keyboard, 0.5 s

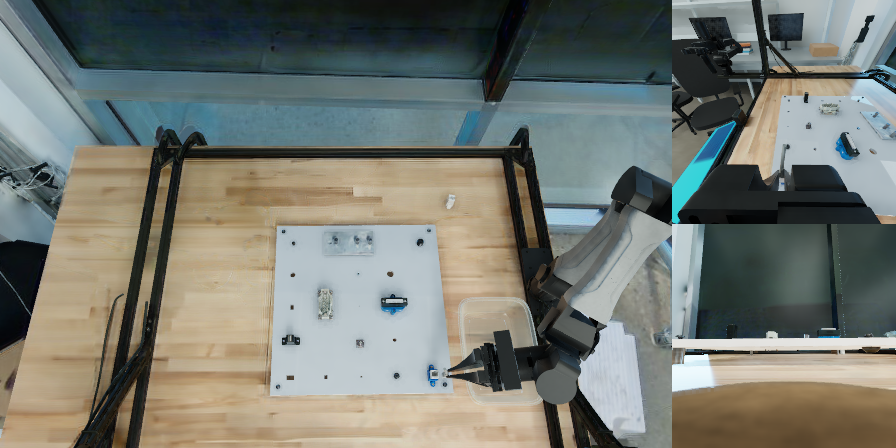R 231 917 86, -92 39 -6, -6 2 100, 6. Camera 1040, 1 92 40, 100 -1 0

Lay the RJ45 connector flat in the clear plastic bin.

> d30 f1 w10 i6 q12 l13 x6
